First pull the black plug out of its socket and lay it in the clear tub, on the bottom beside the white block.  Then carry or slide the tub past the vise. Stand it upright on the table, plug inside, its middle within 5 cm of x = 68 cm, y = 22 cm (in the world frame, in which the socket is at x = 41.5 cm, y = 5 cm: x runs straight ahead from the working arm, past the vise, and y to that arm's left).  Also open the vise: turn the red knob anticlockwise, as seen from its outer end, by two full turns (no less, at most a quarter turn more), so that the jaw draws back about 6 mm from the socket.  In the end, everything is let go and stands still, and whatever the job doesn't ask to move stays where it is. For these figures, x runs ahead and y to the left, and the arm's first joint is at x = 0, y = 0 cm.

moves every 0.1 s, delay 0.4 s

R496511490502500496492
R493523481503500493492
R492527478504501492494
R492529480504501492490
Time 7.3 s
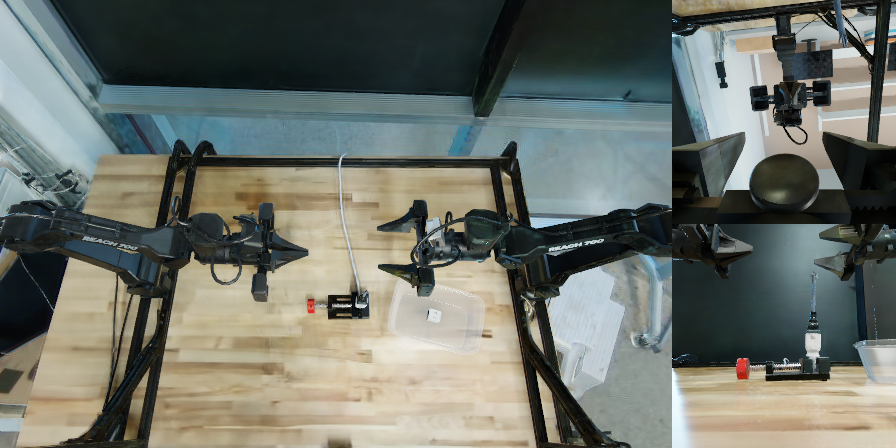C565 R518693328400505503497490401080

R492530480504501492491
R492528482503501492494
R493531486502501493489
R494534491501502494489
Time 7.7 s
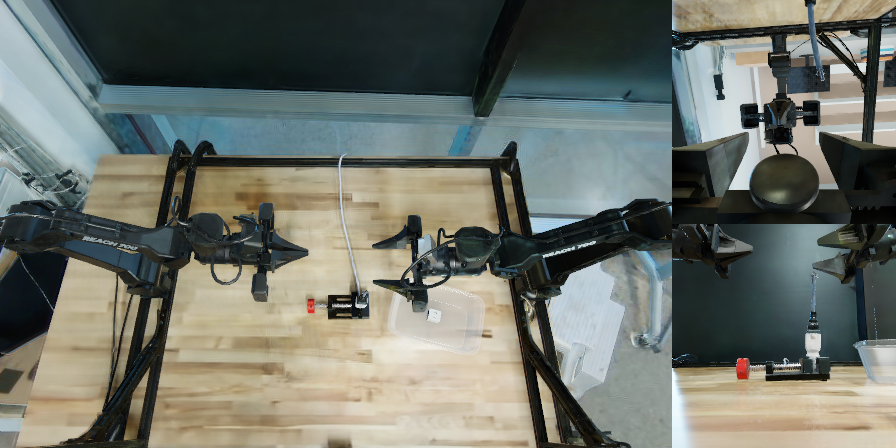C565 R516701321401514503496494400071

R495535492501501494494
R495533495500501495489
R496531498500501496490
R497526500500502497494
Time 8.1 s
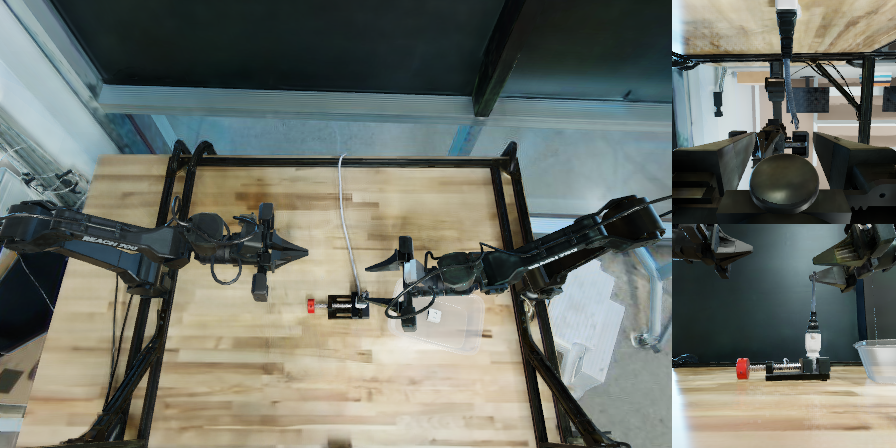C565 R512713314403524505495499400057

R498521500
R499514500500501498500
R500512501
R499511500
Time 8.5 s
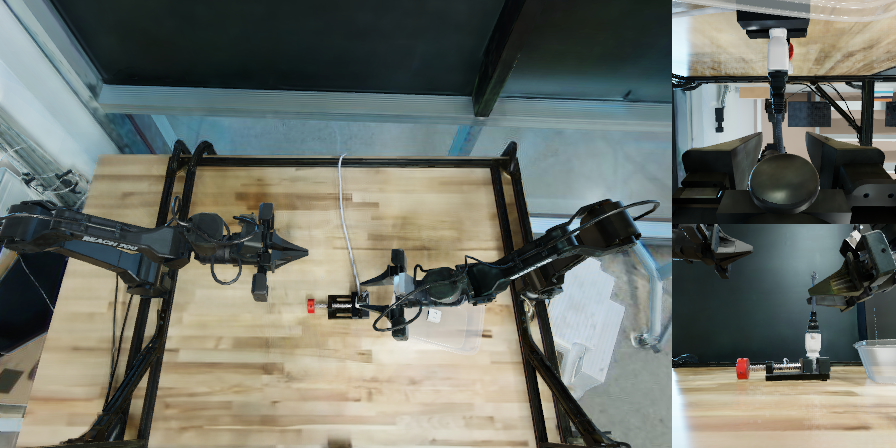C565 R511726313405530506493500400045

R500511500
R500509500
R500508501
R500508500
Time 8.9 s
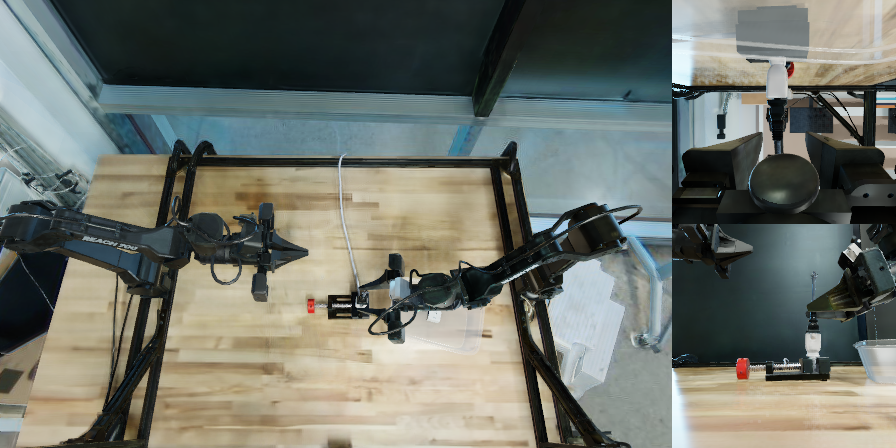C565 R510732312405532507492500400044

R501507501
R500507500
R500506501
R500503500
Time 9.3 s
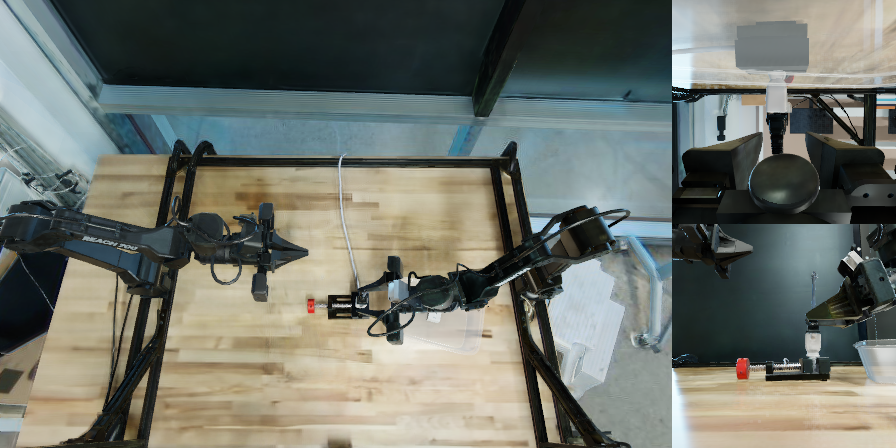C565 R510735312405531508492500400044

R501502500
hold
hold
hold
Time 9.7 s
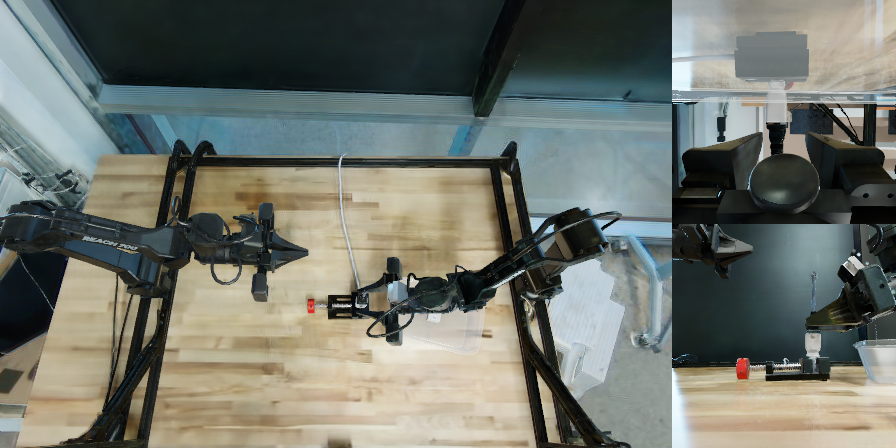C565 R510737312405531508492500400044

R500501501500500499460
R500501501500500499460
R500500499500500500469
R500500497500499500488
R500500498500499500488
R500499498500499500488
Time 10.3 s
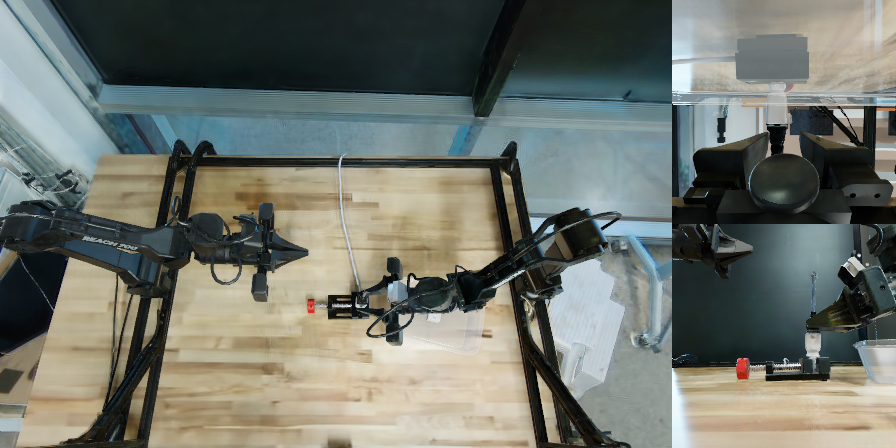C565 R510737313406532509491500400022

R500494497
R500488497
R500479498
R500474498
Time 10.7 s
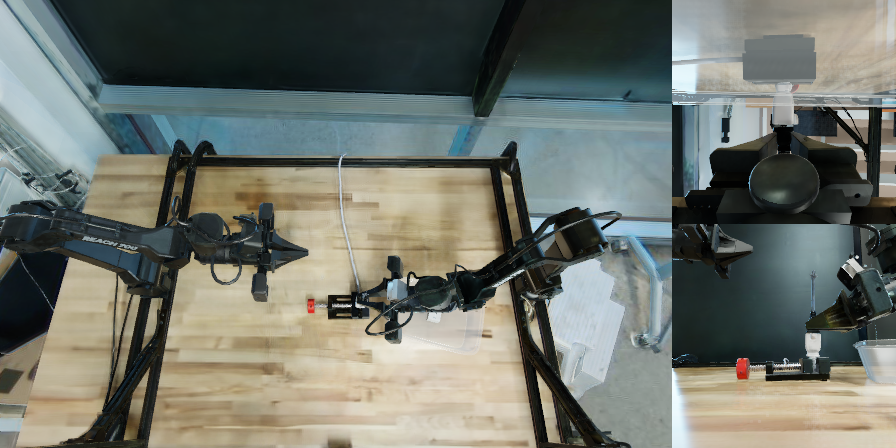C565 R510737314406532510490501401013

R509475497500498493490
R518479498500498484490
R528491496501497480490
R533502494501497480490
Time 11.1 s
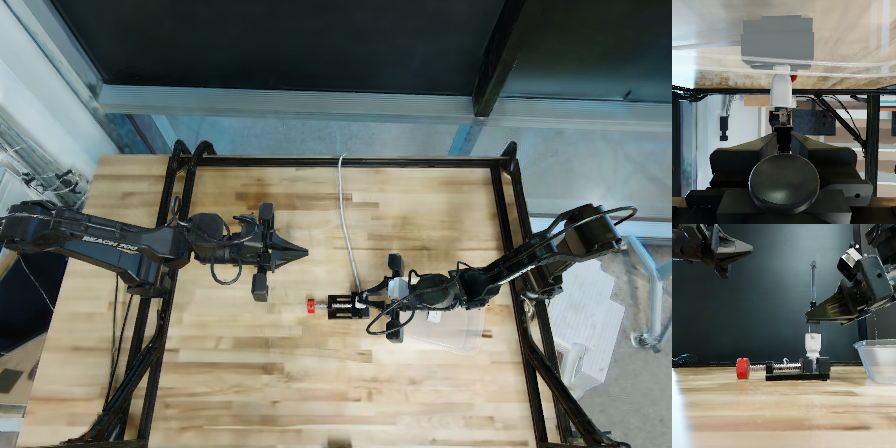C565 R510732313406532508491501400013

R534505493501497481490
R535506494501497480490
R534507493501497480490
R533507493501497480490
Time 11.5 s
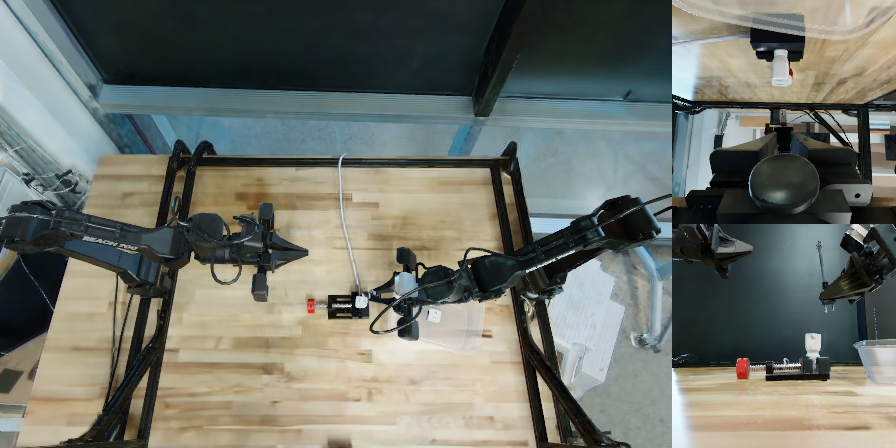C565 R518725312414551506495503400013

R531508493501497480490
R530508494501497480490
R528508495501498481490
R527509494501498481490
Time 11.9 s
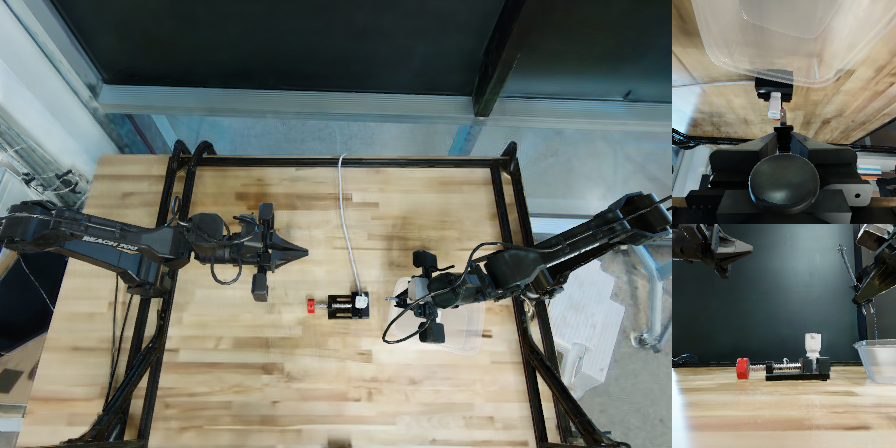C565 R531728309431573503500504400013

R525510494501497480490
R524510495501497479490
R523510495501497480490
R523510495501497480490
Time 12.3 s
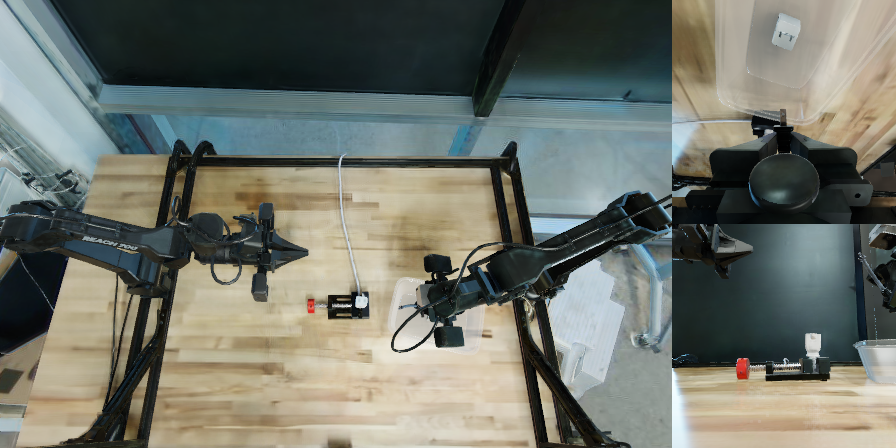C565 R543731306453588502504505400013

R522510496501497480490
R521510495501498480490
R519510495501498482490
R517508496500498485490
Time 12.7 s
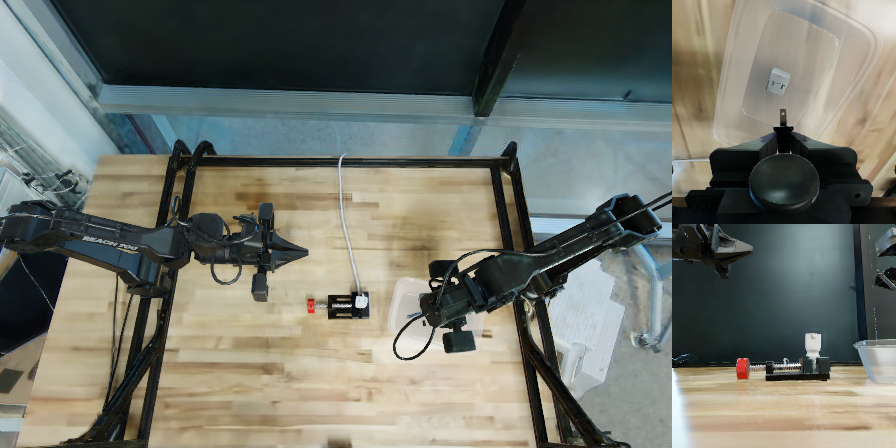C565 R552735304480598502509504401013

R514506497500498488490
R508503498500498493490
R506503499500499494490
R506503499500499494490
